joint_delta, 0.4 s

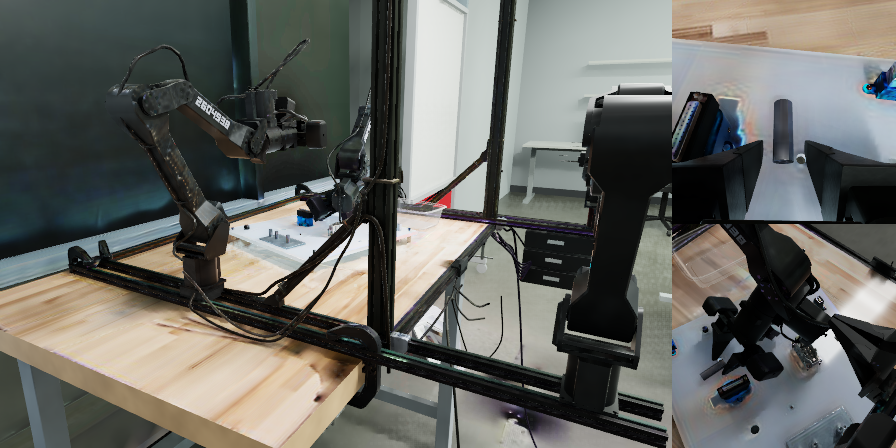R joints 8 131 91 -69 42 -63, 370 -64 44, -14 -70 -70, -98 19 1, 32. Camera 1508 627 375, -84 -47 -26, -49 87 0

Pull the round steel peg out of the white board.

R484490530471457560502
